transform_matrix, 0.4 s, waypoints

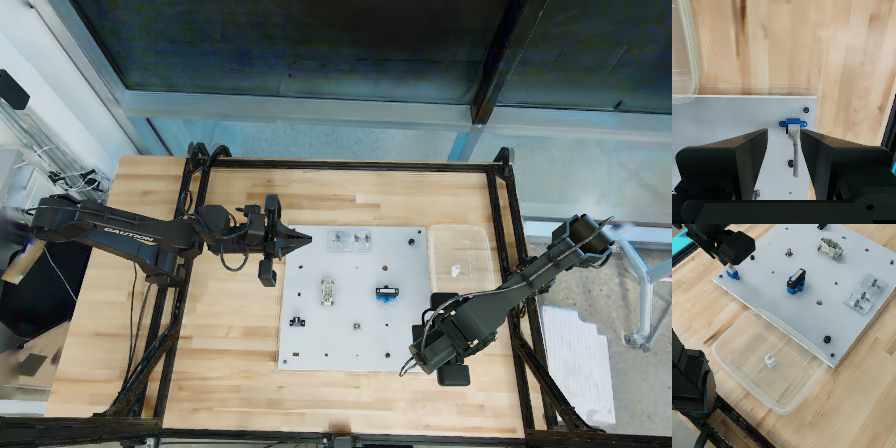R 243 172 131, 0 0 -100, -2 100 0, 30. Camera 474 328 1070, 1 -43 -90, -100 -3 0
matrix: -1.000 -0.025 0.004 0.243 -0.025 1.000 0.004 0.172 -0.004 0.004 -1.000 0.131; gripper: 0.030

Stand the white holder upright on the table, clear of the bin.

matrix: -0.997 0.072 0.004 0.206 0.072 0.997 -0.002 0.080 -0.004 -0.001 -1.000 0.119
